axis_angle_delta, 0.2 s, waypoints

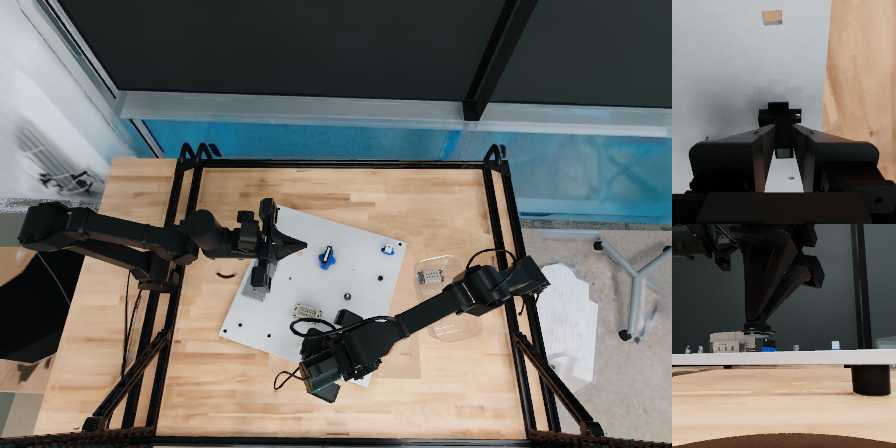R 489 191 74, 32 -13 -94, 36 93 0, 13. Camera 466 308 1027, 1 -42 -91, -100 -2 0

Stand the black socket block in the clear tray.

position: -1.9 -0.3 2.0; rotation: 0.44 -0.89 -0.08 0.2; gripper: 0.0
